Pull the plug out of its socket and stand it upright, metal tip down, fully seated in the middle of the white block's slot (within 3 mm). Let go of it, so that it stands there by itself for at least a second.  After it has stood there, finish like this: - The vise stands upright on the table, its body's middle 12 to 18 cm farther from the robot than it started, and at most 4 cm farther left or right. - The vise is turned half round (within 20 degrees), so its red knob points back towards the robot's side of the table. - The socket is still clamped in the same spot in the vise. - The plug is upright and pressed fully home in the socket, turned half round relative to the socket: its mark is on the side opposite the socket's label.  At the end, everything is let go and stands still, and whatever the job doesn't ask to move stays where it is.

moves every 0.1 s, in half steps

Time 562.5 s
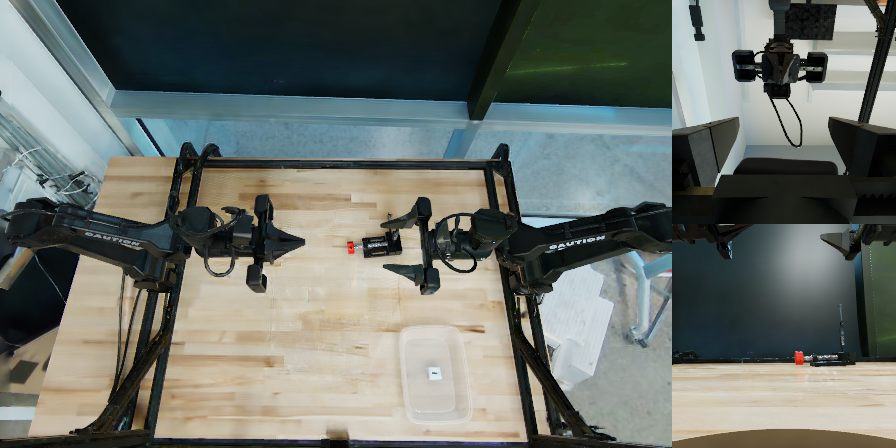C564 R523683325400496498502502400080

R515522516498498486500
R528544531496496474500
R525538528497496478500
R527538527499496477491
R533544532500494473491
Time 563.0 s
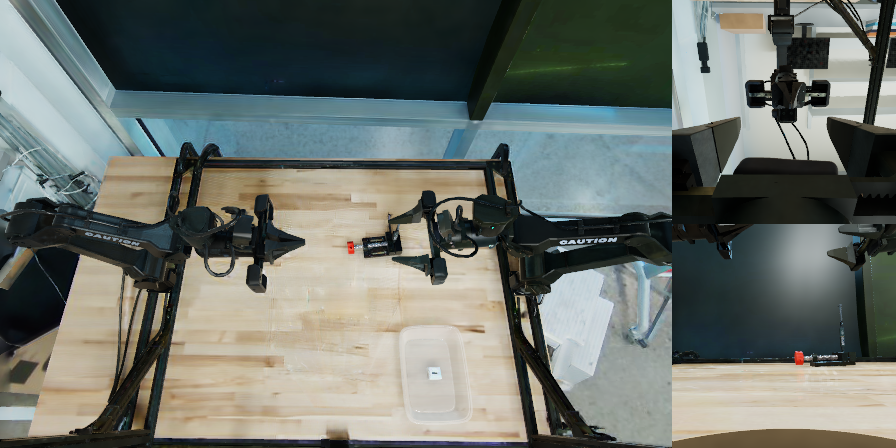C564 R529691331401514496504500400075

R525538526499496477494
R525538526501496477494
R531544534502496472495
R527538527502496479500
R527538525502494479494
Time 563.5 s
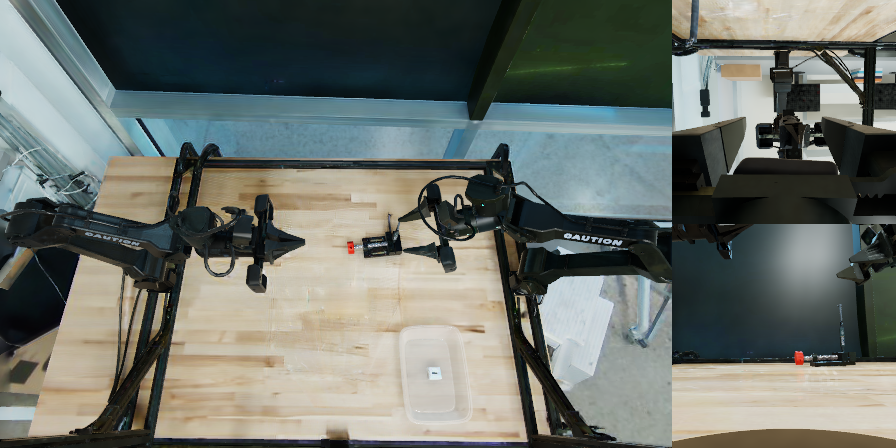C564 R536701338407535492508498400066

R533544534502494472494
R527536527501496477500
R527538525504496478495
R531546532504496472495
R526538530504496478500
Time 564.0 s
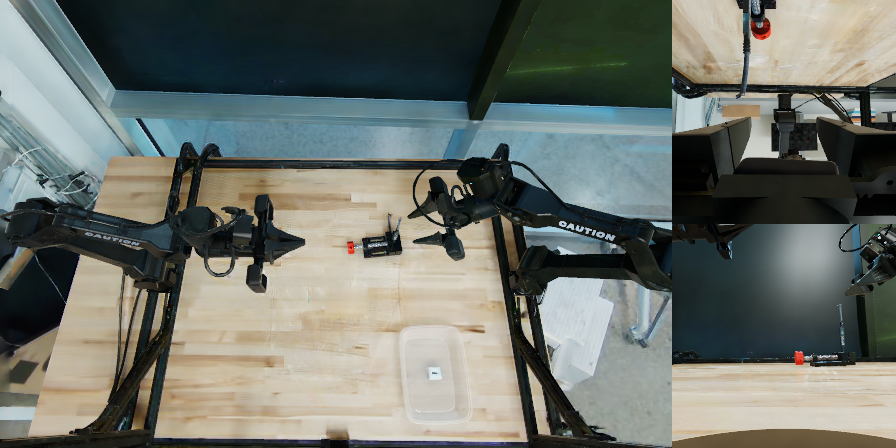C564 R544711346417554489512499401058

R525538526504494478494
R528550531504494472495
R522540525503496476500
R513542515502498479494
R510546512504500478494
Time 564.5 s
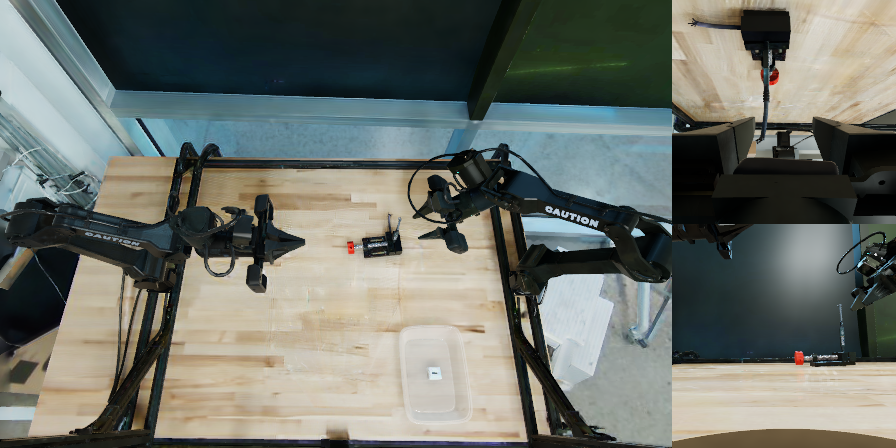C564 R549721351429570488515498401050

R510550512503498476500
R502538508502498480494
R499532502502500487495
R498526501503500489500
R498522501501500491500
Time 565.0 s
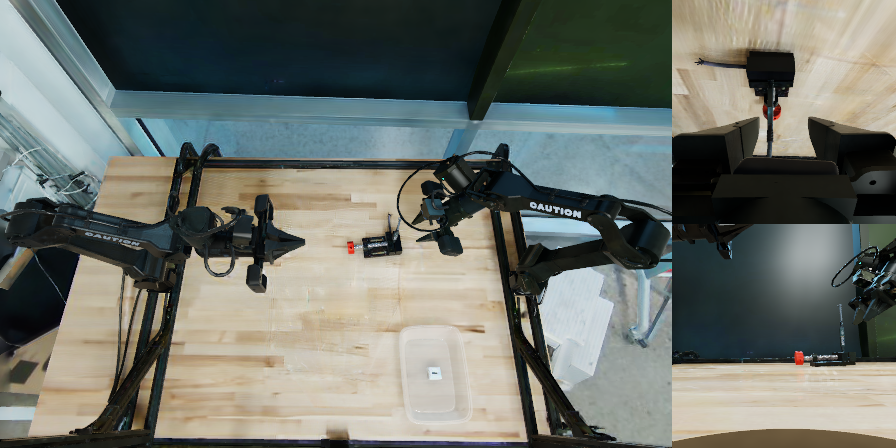C564 R550730352440579489516498401043

R498516501502500493500
R498514501500500494500
R500514500500502494500
R498512501501502496500
R498512499501500496500
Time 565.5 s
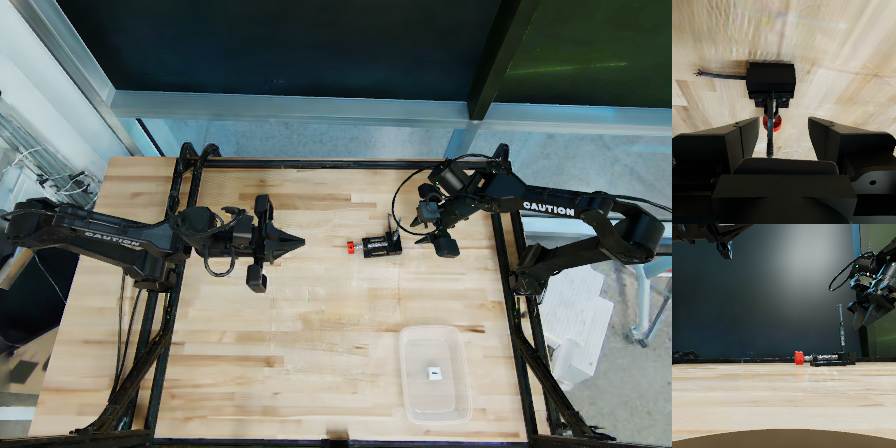C564 R550733352444582489516498401043

R500512500
R500506500
hold
hold
hold
R487500512501500498494
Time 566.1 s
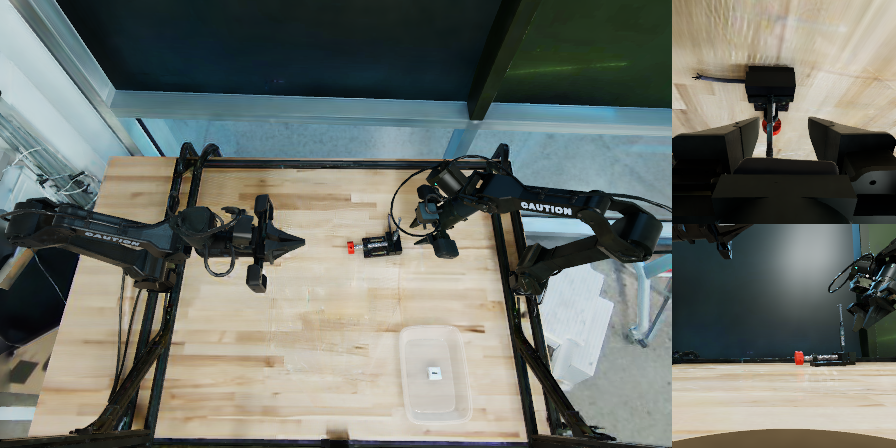C564 R549734352445583489516498401042

R472500525499500498494
R457500517500500500485
R453500502500500500488
R461500495500500500492
R476502497500500500493
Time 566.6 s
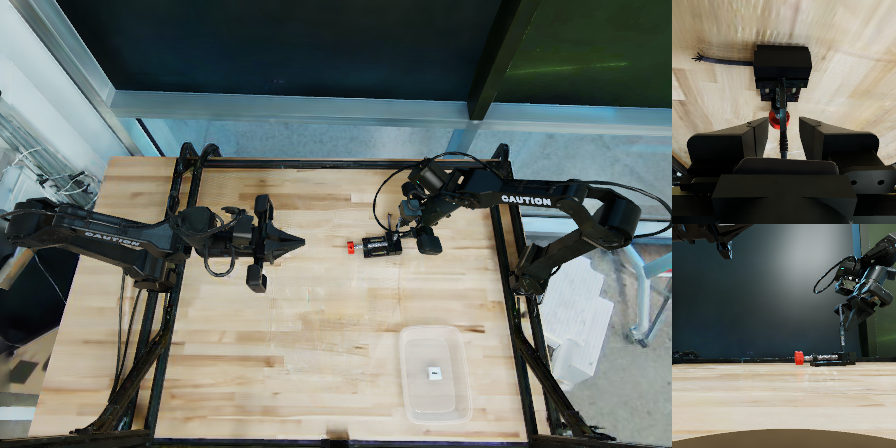C564 R540735354445583489516498401025

R485502498500500500494
R491500499500500500477
R496498501500502500479
R500500500500502500490
R500500500500500500495
